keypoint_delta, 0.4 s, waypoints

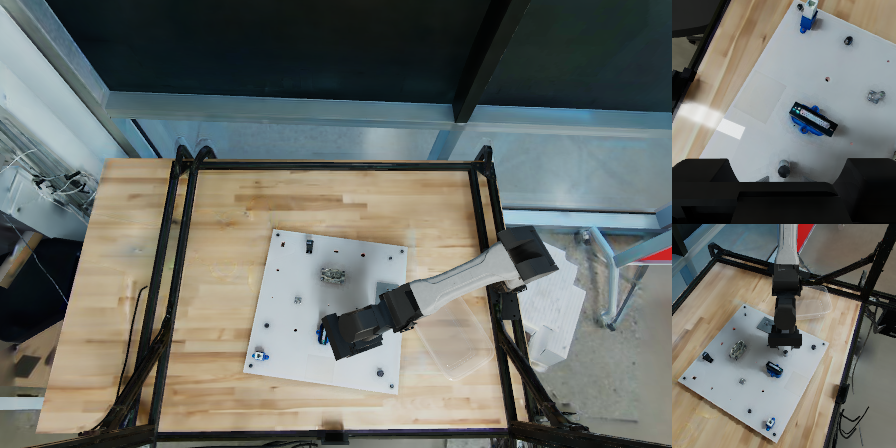R 84 988 123, -42 89 -15, -35 0 94, 40. Camera 1052, 2 92 39, 100 -3 0

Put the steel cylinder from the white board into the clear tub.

R488516493499500496497500505
